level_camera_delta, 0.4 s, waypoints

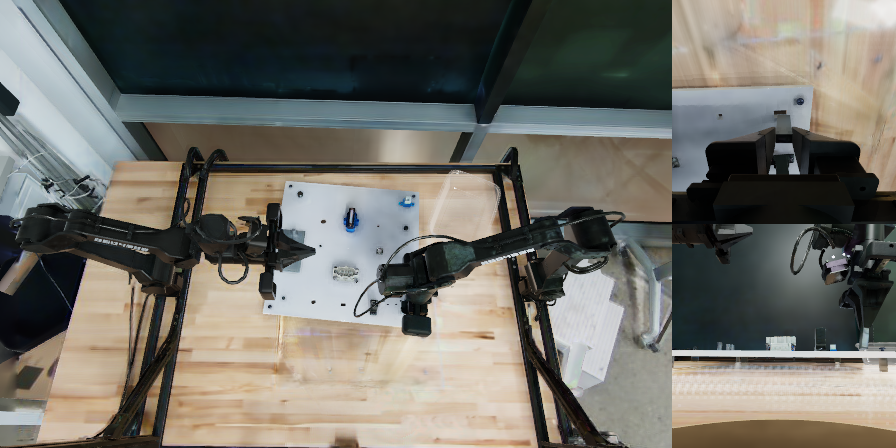R 166 963 238, -12 99 -10, -9 -11 -99, 16. Camera 1044, 0 91 42, 100 0 0

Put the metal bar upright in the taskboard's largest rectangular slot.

R500508499500500500484
